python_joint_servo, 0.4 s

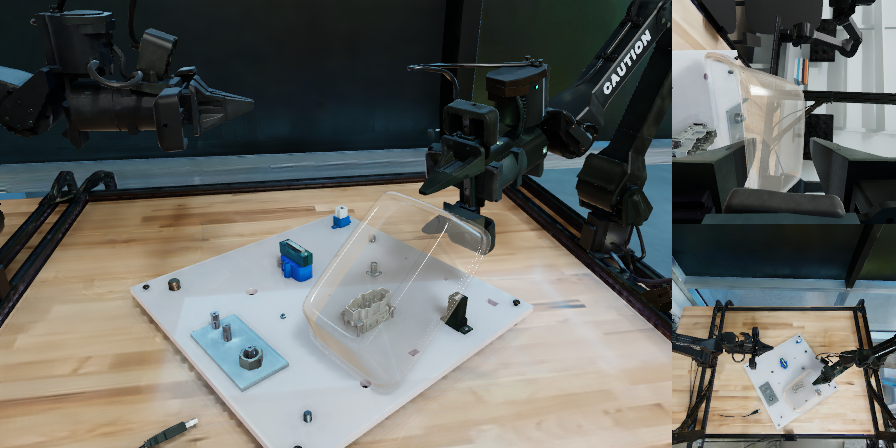R joints 14 70 21 39 -16 87, 345 137 179, 85 50 -19, 17 8 98, 47. Camera 533 622 415, -15 -88 -45, -99 17 0
arm.servo_j([0.252, 1.222, 0.366, 0.679, -0.273, 1.515])
arm.gripper.move(0.047)

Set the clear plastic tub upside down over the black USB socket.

arm.servo_j([0.240, 1.187, 0.419, 0.285, -0.260, 1.424])
arm.gripper.move(0.080)
